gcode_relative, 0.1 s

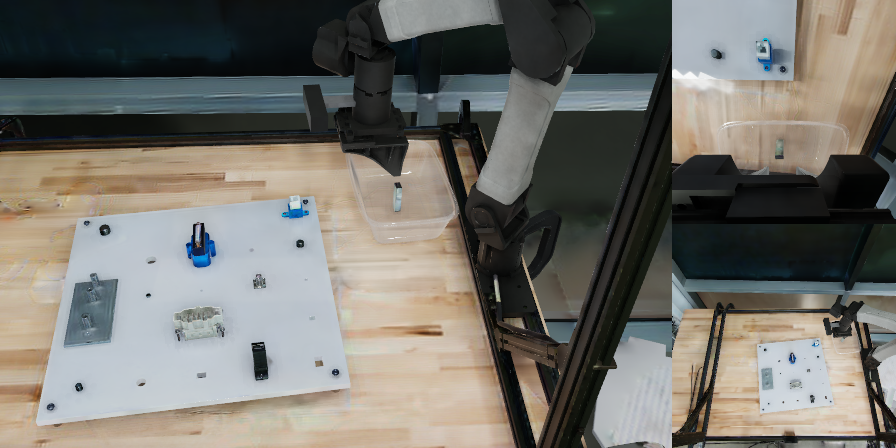R 145 -161 97, 4 0 -100, 13 -99 0, 41. Camera 264 754 762, -2 -76 -66, -100 3 0

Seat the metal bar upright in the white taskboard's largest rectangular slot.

G91 G1 X-0.5 Y-0.2 Z-0.4 A0.0 B0.0 C0.0 S41.8
